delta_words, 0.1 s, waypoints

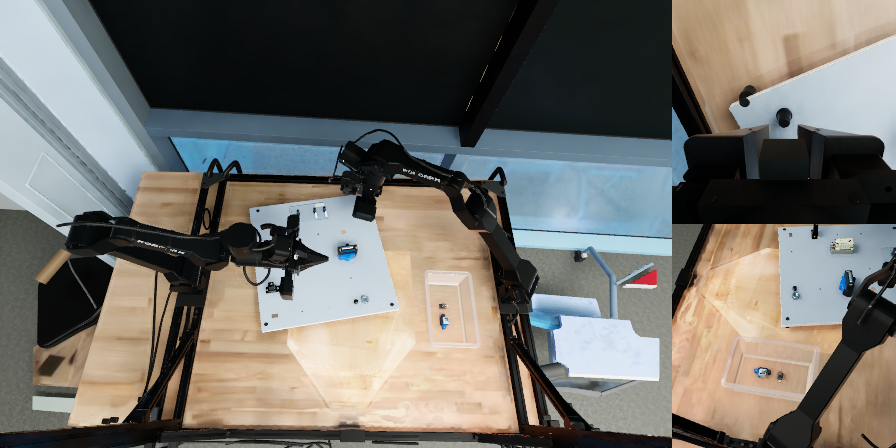R 117 984 558, -10 99 3, -21 0 -98, 23. Camera 1057, 3 90 44, 100 -3 0

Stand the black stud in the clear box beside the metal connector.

R down 14 away 2 tipleft 1 open 7
